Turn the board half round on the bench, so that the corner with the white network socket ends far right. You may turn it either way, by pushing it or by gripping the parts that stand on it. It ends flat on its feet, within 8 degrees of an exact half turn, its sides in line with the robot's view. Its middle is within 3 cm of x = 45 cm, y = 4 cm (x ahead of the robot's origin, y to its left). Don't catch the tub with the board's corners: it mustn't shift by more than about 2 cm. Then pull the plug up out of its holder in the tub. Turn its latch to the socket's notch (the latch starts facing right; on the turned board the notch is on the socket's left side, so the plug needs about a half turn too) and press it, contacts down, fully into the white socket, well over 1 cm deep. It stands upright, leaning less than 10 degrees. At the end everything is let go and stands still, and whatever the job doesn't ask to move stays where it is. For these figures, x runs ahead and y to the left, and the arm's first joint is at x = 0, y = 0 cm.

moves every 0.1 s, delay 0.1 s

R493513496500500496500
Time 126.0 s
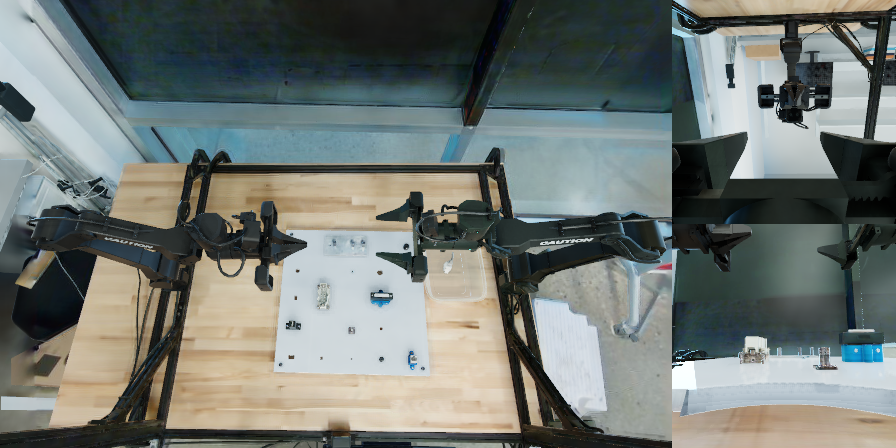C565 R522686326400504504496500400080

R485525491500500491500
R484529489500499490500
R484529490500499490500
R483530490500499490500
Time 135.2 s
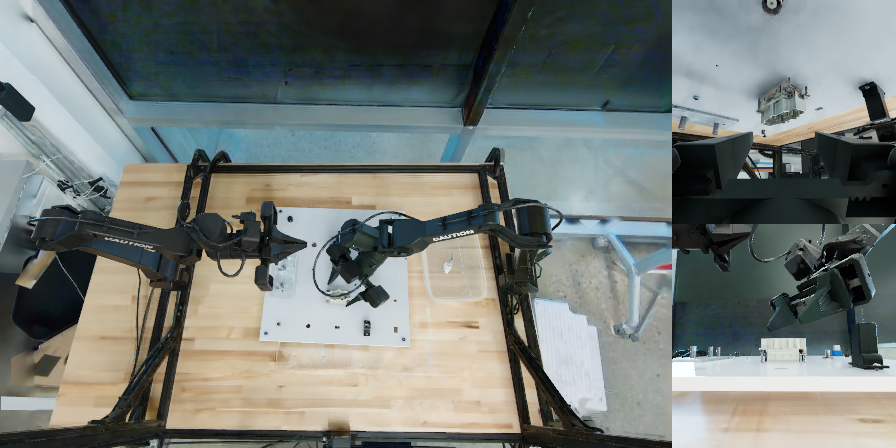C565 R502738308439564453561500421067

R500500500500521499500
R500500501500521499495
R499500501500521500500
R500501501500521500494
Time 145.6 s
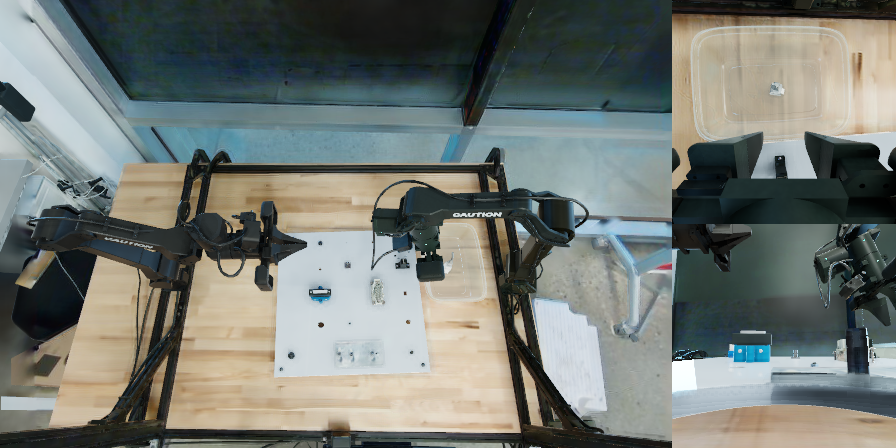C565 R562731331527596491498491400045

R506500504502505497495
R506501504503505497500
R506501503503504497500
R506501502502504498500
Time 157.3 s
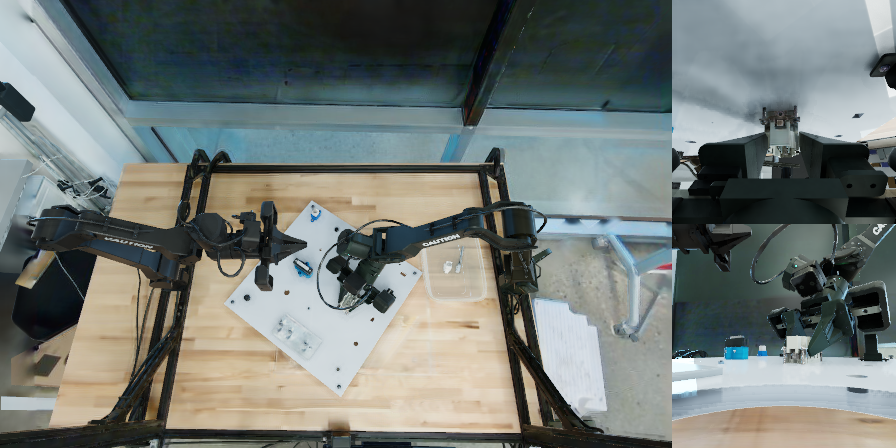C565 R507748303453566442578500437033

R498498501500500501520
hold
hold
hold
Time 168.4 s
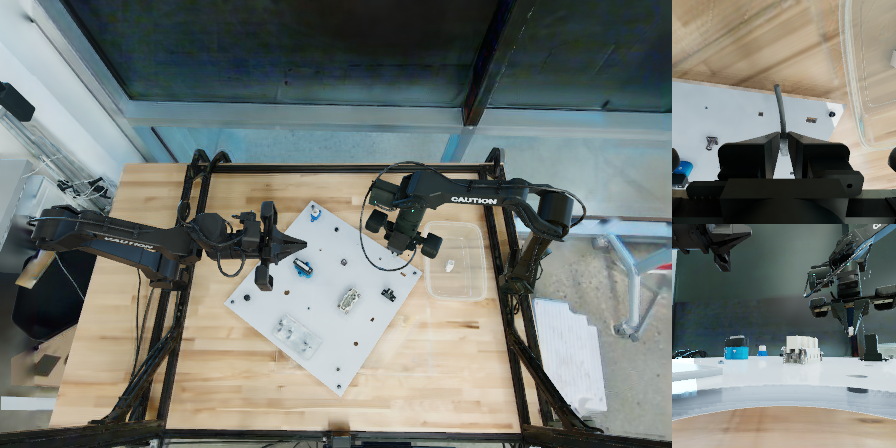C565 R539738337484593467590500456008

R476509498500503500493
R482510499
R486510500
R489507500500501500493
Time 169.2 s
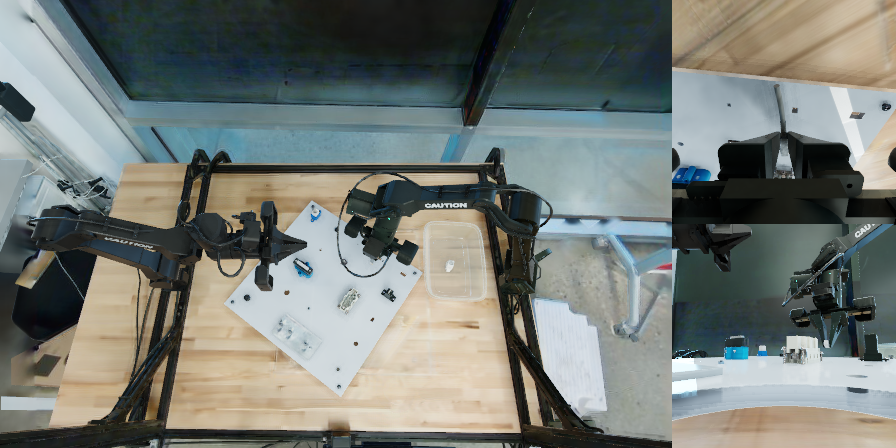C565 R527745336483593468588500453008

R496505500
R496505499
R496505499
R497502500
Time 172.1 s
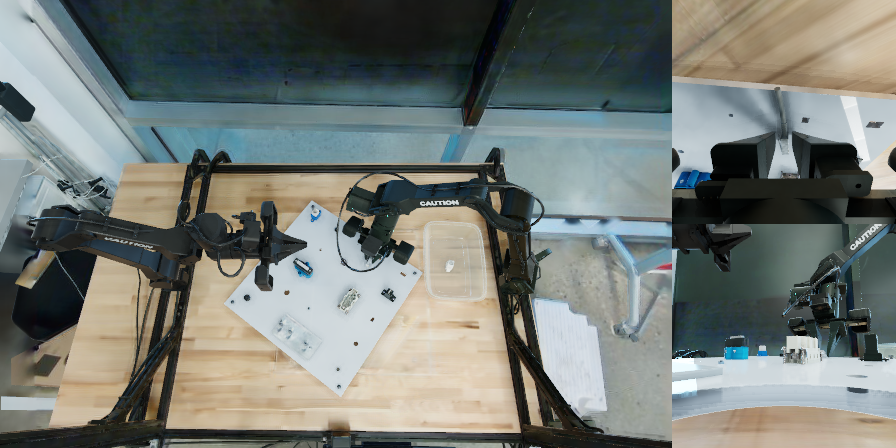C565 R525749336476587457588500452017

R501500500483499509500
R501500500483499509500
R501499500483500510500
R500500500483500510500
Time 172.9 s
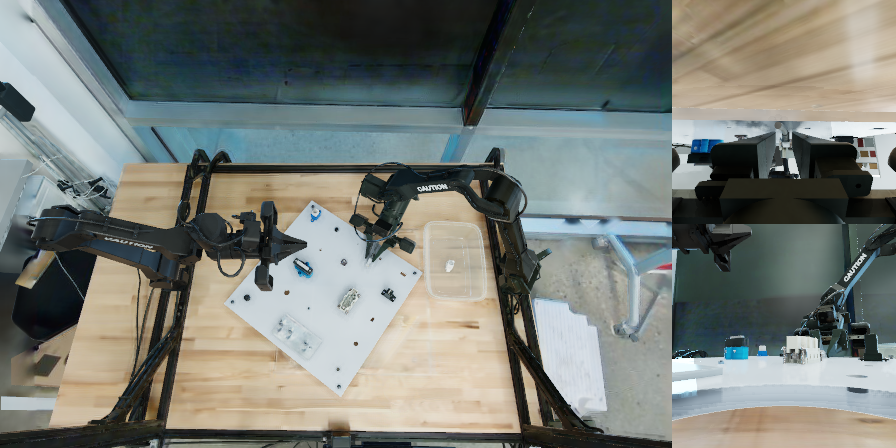C565 R524750336458550425588501452017

R500500500497500502500
R500500500500500500483
R500500500500500500483
R500500500500500500493
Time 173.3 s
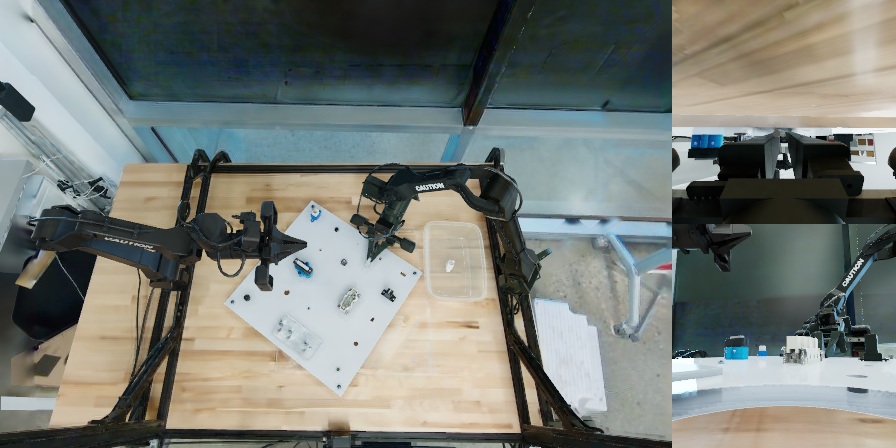C565 R524750336456546422588502452008

R501500500500500499493
R500500500500500500493
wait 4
R500490501504498501493
R500481502509496502493
R499478504514494504493
R498482506517493505493
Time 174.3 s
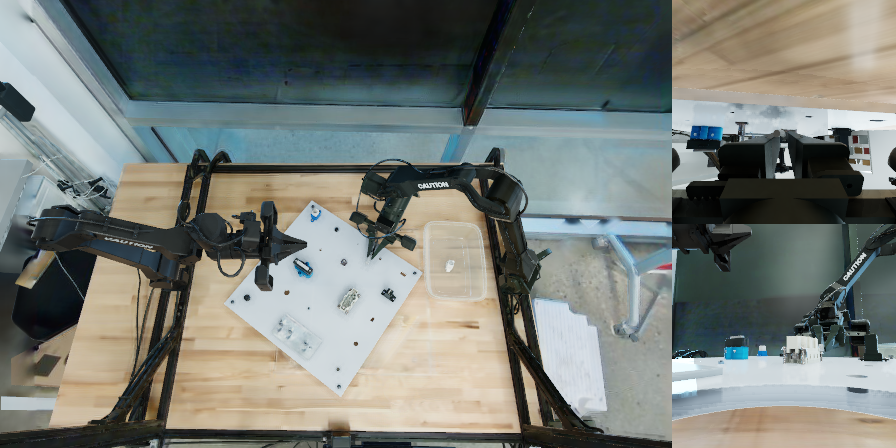C565 R524745337458551425589506455008

R496484507518492505493
R496484508518492504493
R494485509518493505493
R493485510518493505493
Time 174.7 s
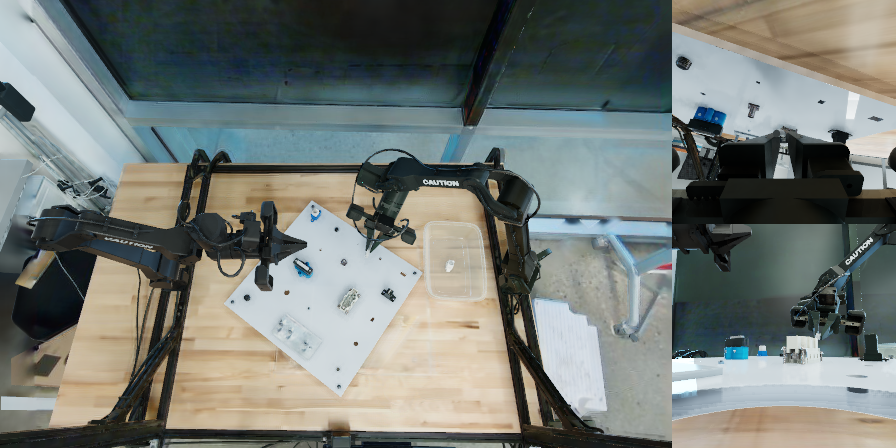C565 R523739340463565434592522469008

R491486511518492505493
R489486513518492505493
R488487514518492505493
R487487514518493505493
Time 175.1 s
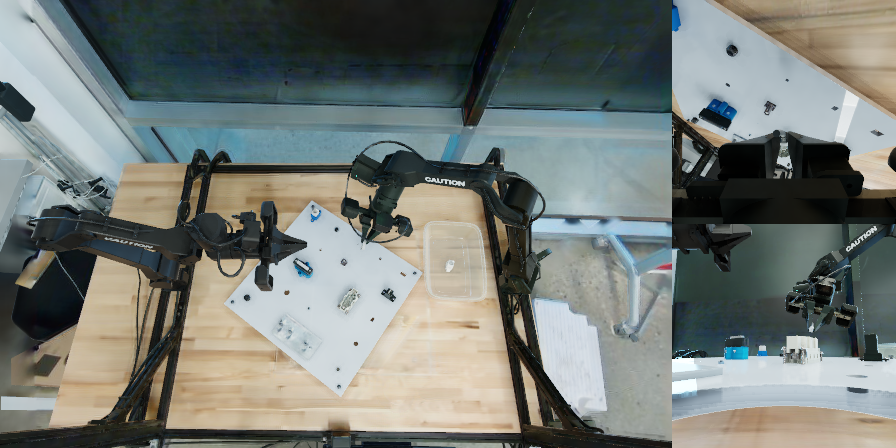C565 R519734345464577448593533486008

R485488515518493505493
R485490516518492504493
R484491517518492505493
R483492516518492505493
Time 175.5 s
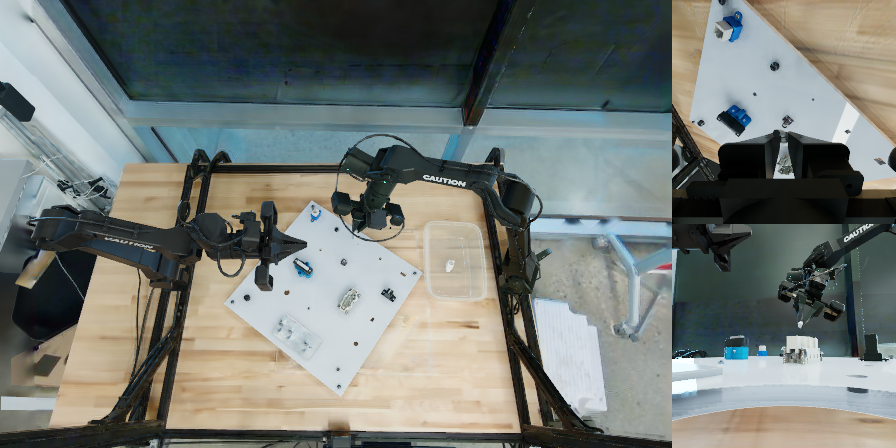C565 R513730351464586464591541505008

R482494516518492505493
R481495517519492505493
R481496517518493505493
R481497517518493505493
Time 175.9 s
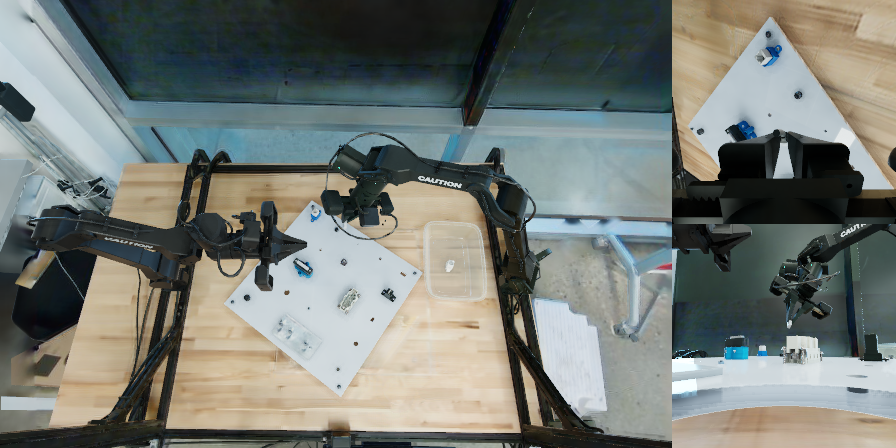C565 R506728358461590482587543526008

R481498515518492505493
R482498515519492505493
R482500514518493505493
R483501513518493504493
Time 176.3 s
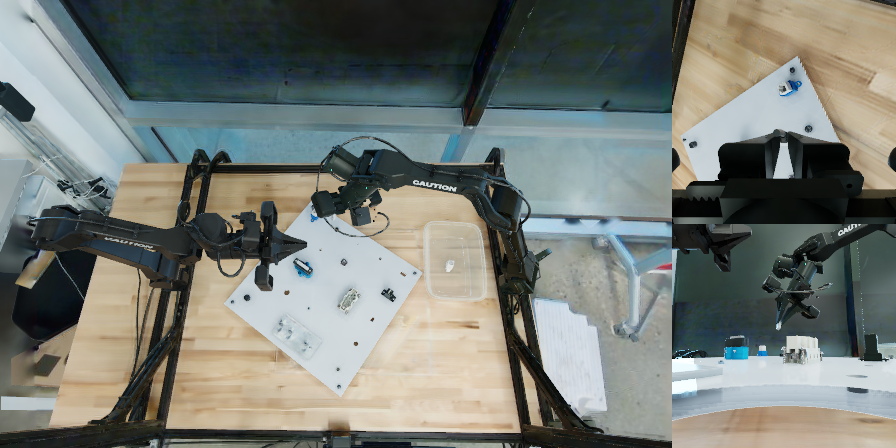C565 R498727364456590500580540545008

R484502511518493504493
R485503511518493504493
R486504509518492505493
R488503507516493504493
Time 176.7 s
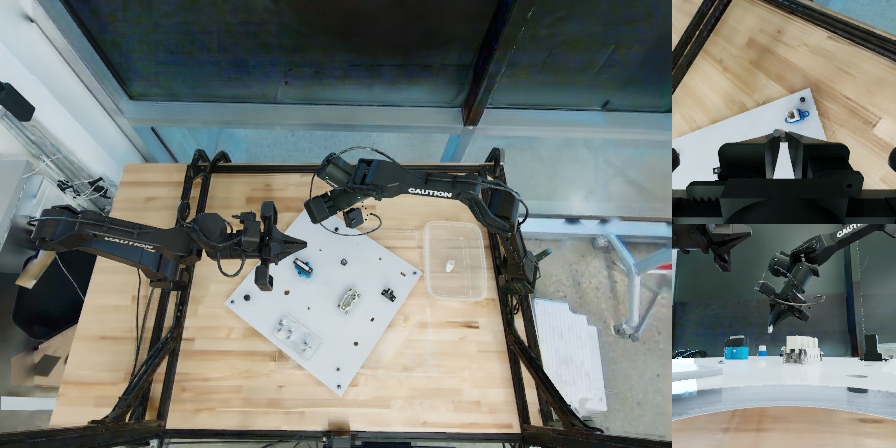C565 R492728369449585516572531562008

R493502504511496503493
R494501503510496503493
R495502503510496503493
R495502503511496502493
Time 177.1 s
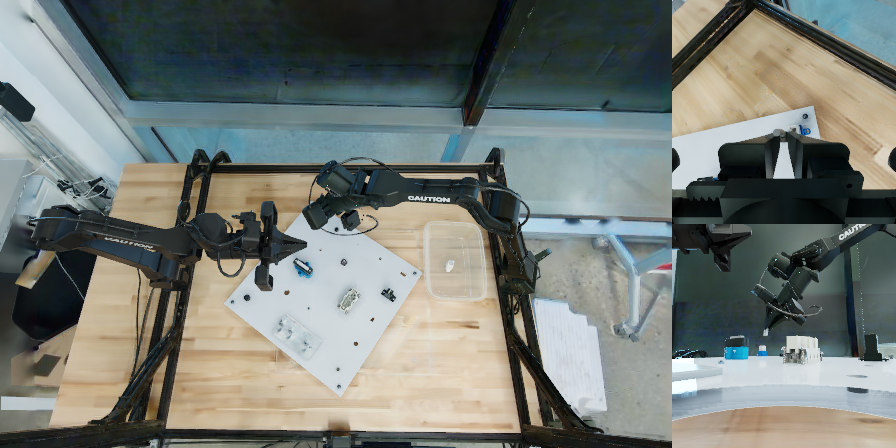C565 R488730370444579525566523572008

R496501502507497502493
R496501502508496502493
R496501502510496502493
R495503502512495503493
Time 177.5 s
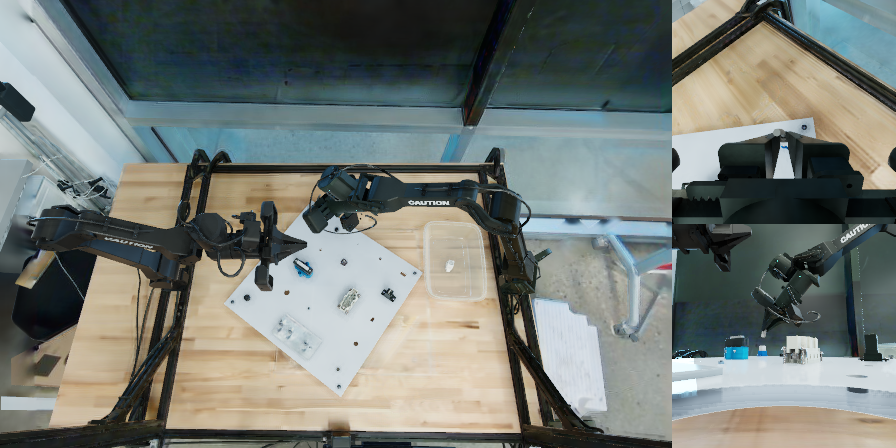C565 R486730372440574531561516578008

R497502501508497502493
hold
R499498500
hold
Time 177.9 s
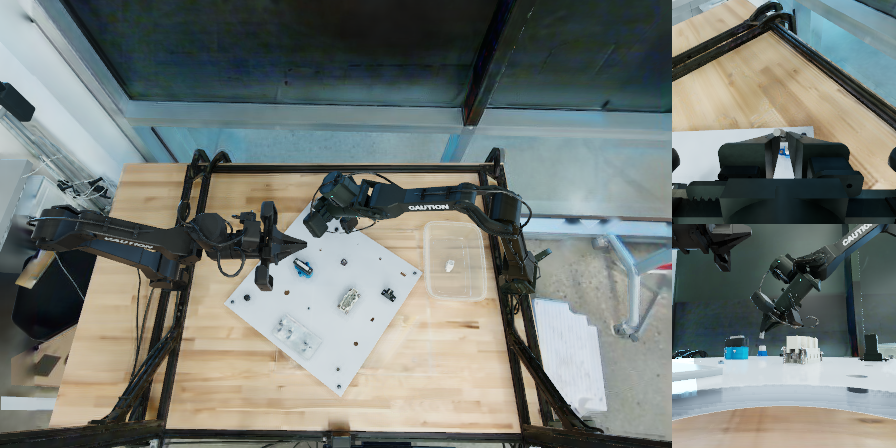C565 R485731372437569535557510582008

hold
hold
hold
R501507501
R501513501500501501493
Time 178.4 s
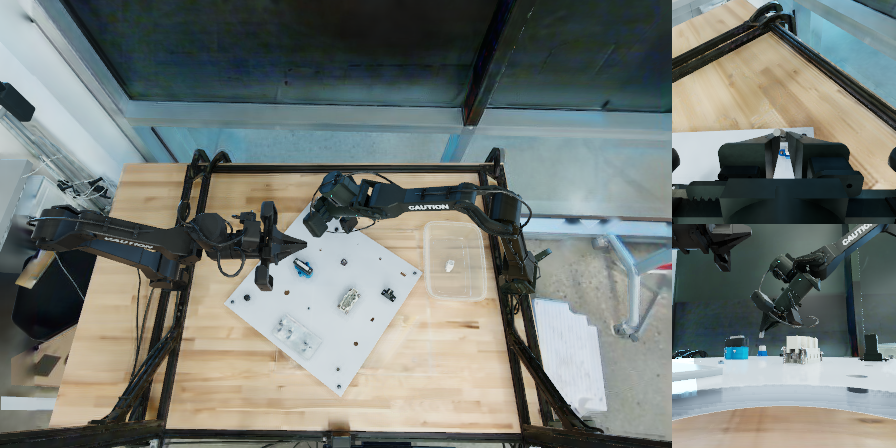C565 R485731372437569536557510582008

R501514501
R500512500
R500508501
R500507501
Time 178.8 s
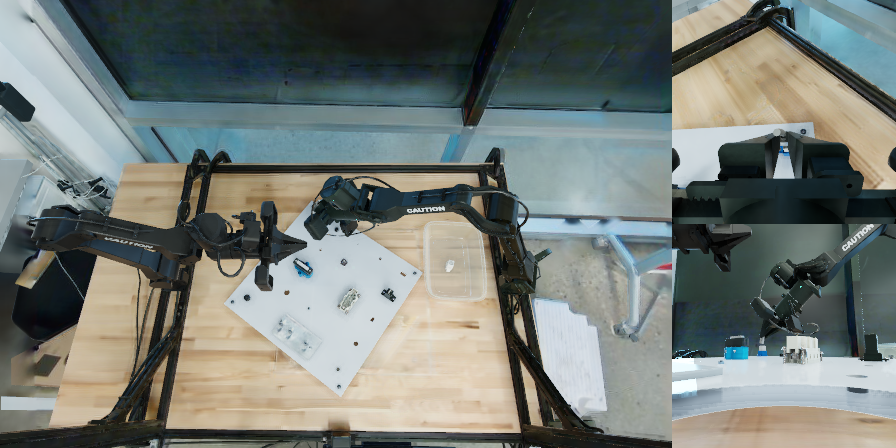C565 R485735372437569536558510581008

R501505500
R501503499
R503503499
R503502499
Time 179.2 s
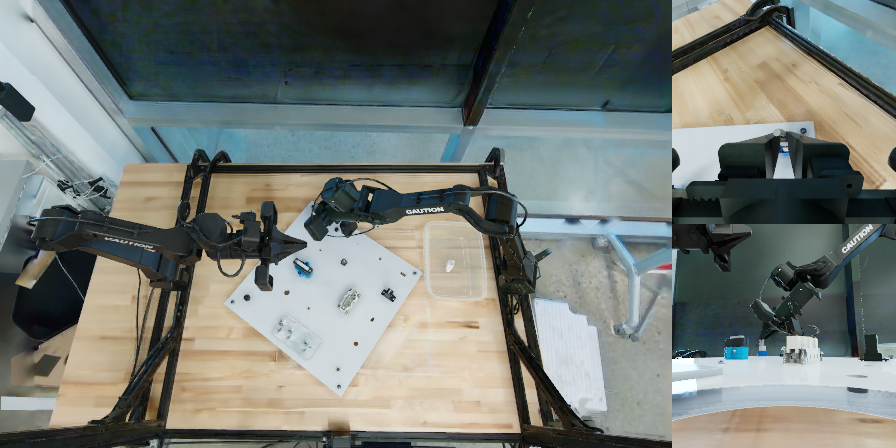C565 R485737372436568536558511581008

R505503500
R504503500
R504503502
R504503502
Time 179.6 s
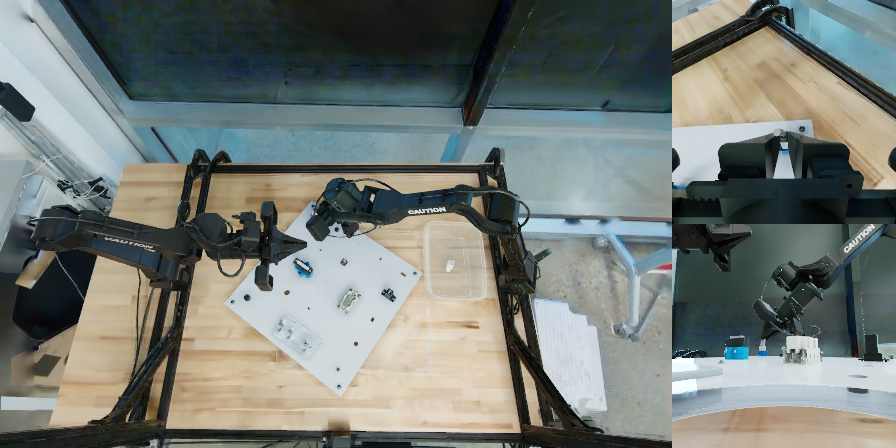C565 R486736372436568536558511581008

R504504503
R503504503
R501505501500500497493
R500505499500500495493
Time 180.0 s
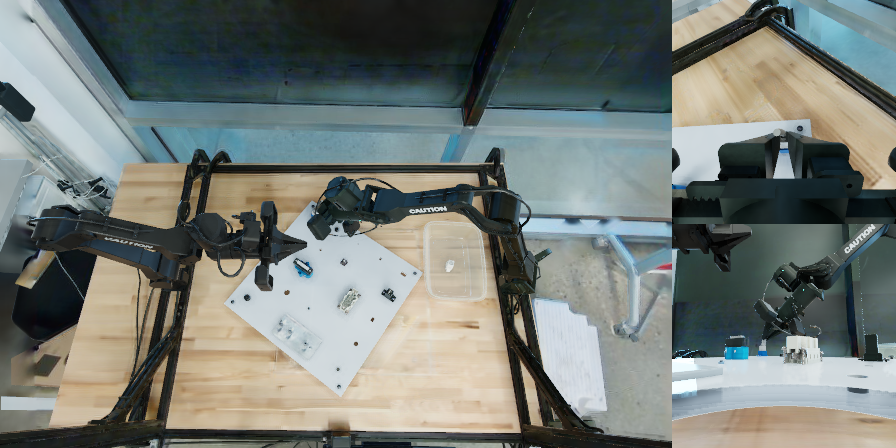C565 R487736373436568536557511581008

R498505499501499493493
R498506500501499492493
R499506500500500495493
R501505500
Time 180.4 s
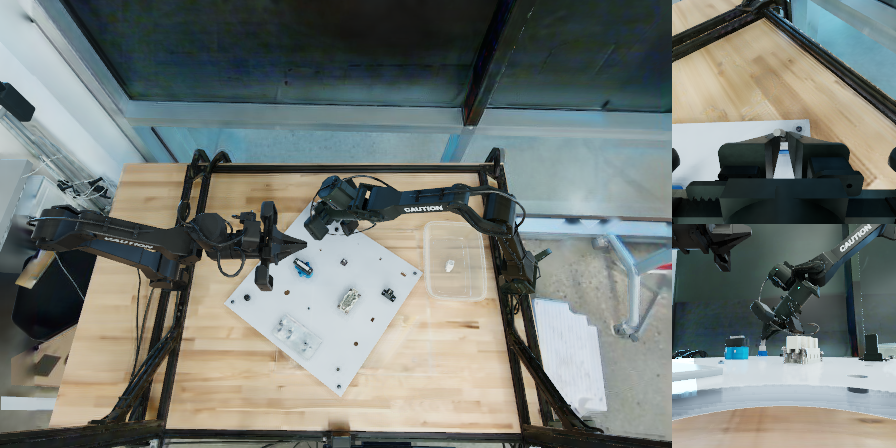C565 R486737373441572537558506581008

R501503499
R501503499
R502502500
hold
R501502499
R501502499
R501502500
R501502500
R501502500
R501502500
R501502500
R501504500501500496493
R500505500501500492493
R499504499501499493493
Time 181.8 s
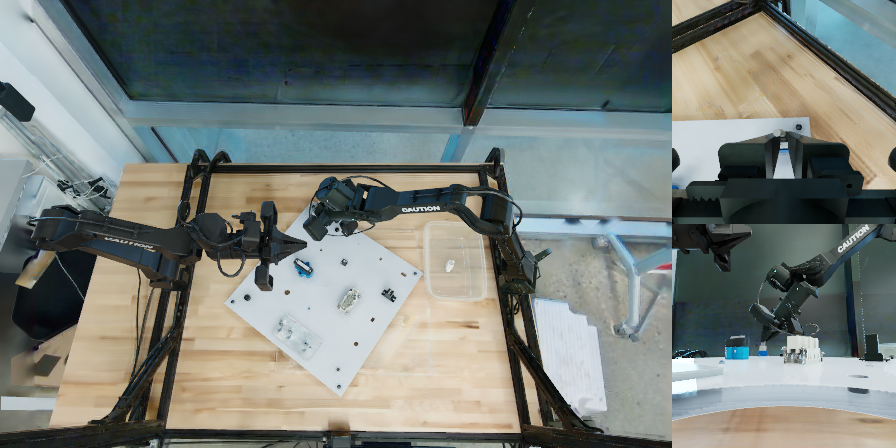C565 R486739373444574537558503581008

R499505499501499495493
R500506500
R500505500
R501504500
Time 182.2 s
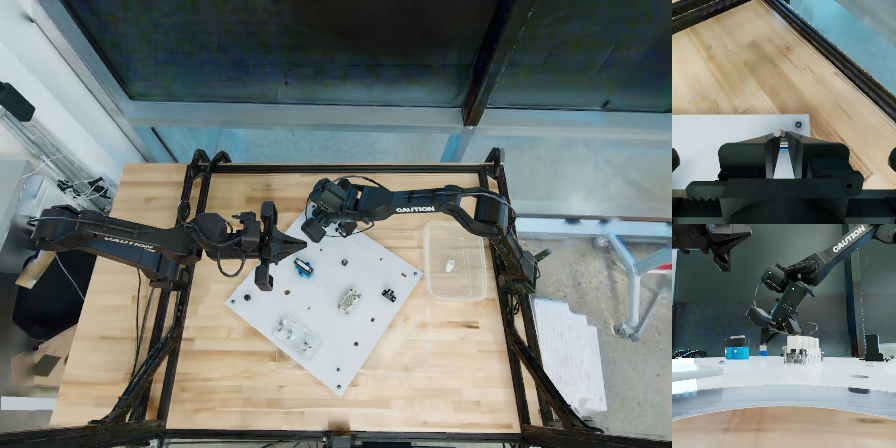C565 R486740373449577538558499582008

R501504499
R501504500
R501503499
R501503499
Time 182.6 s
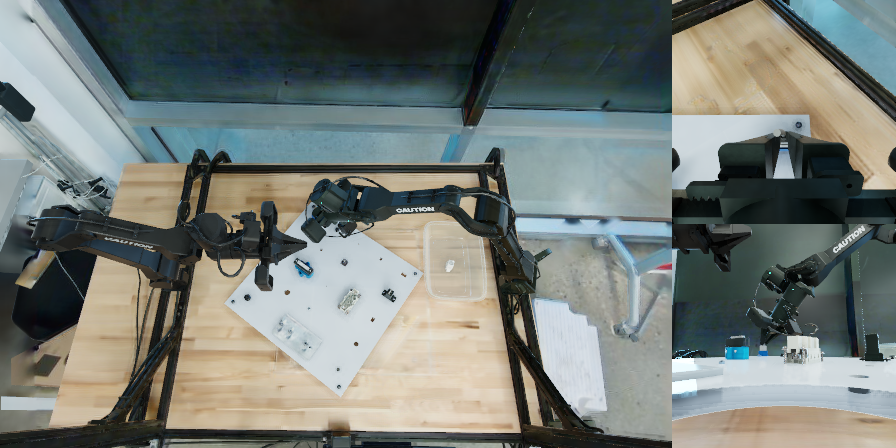C565 R486740373448577538558499581008

R501503499
R501503499
R501503499
R501503499
R501503499
R501502500
R501502500
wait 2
R501500500
R501498500
R500499500500500500519
R500499500500500500519
R499499500500500500515
R499498500
